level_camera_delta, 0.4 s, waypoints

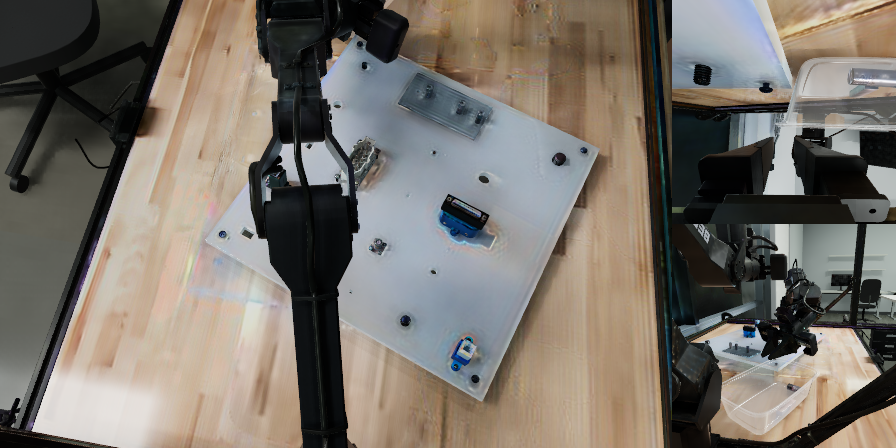R 58 629 619, 59 41 69, -77 3 64, 20. Camera 708, 1 92 40, 100 -1 0

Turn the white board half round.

R492497486500501501501
